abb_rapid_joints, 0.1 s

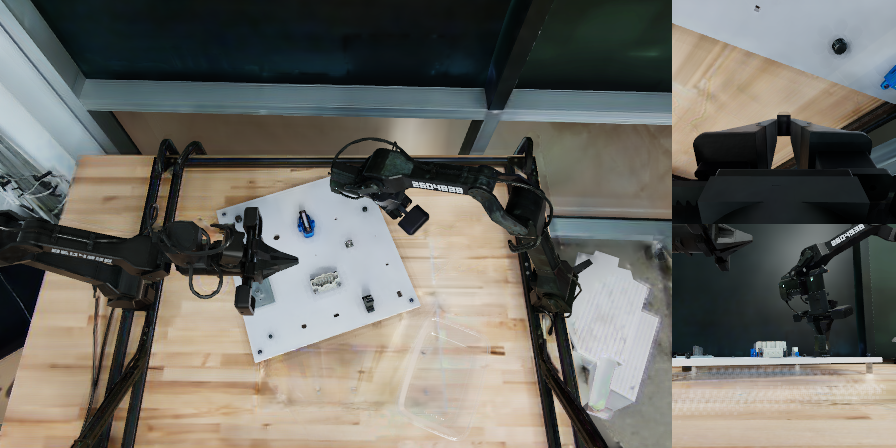R joints -22 123 102 -74 23 115, 338 -209 90, -23 -32 -92, 70 -71 7, 10. Camera 451 293 1053, 2 -42 -91, -100 -1 -1
MoveAbsJ [-22.4,123.1,101.5,-74.0,22.5,115.3], vmax, fine, tool0;
g_MoveTo 9.9;

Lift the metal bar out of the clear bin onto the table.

MoveAbsJ [-31.0,130.4,108.1,-77.0,29.8,111.4], vmax, fine, tool0;
g_MoveTo 0.0;
